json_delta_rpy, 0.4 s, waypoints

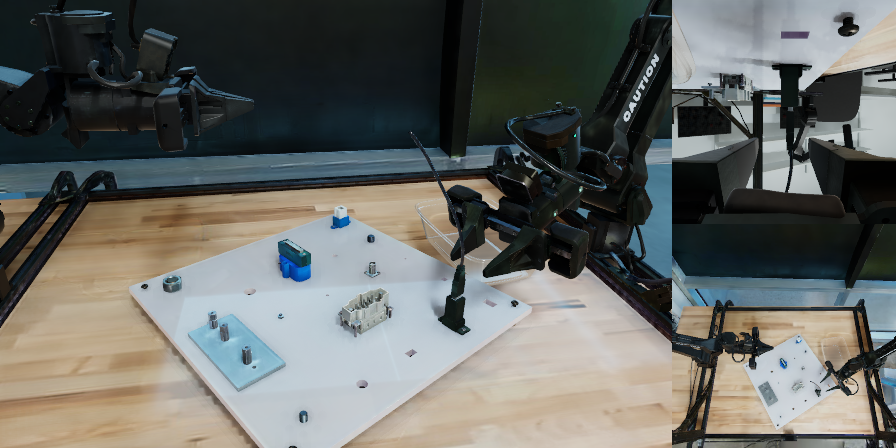R 284 135 104, 83 47 -30, -49 87 0, 44. Camera 533 622 415, -15 -88 -45, -99 17 0

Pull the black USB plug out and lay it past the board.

{"arm": {"position": {"x": 0.7, "y": 7.6, "z": -7.7}, "rotation": {"roll": 0.4, "pitch": -0.5, "yaw": 0.7}}}
